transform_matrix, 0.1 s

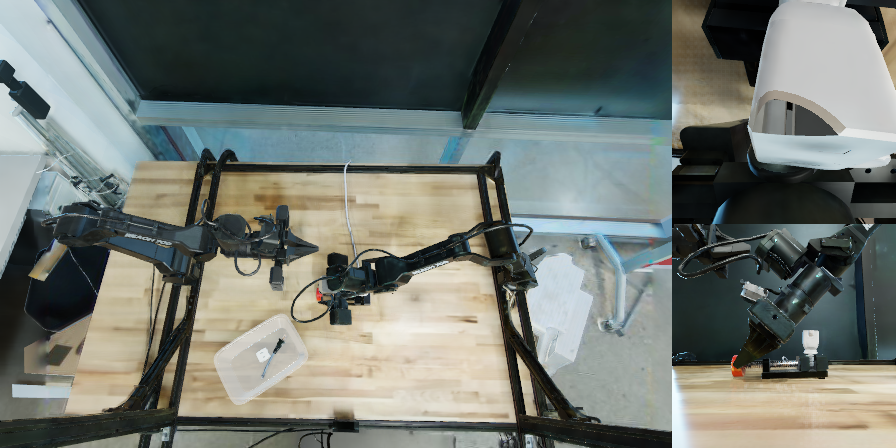R 528 51 28, 67 0 -74, -7 100 -6, 43. Camera 482 298 1030, 1 -42 -91, -100 -2 0
matrix: -0.739 -0.066 0.670 0.528 -0.089 0.996 -0.001 0.051 -0.667 -0.060 -0.742 0.028; gripper: 0.043

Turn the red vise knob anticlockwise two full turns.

matrix: -0.659 -0.332 0.675 0.529 -0.462 0.887 -0.014 0.052 -0.594 -0.321 -0.738 0.028; gripper: 0.037
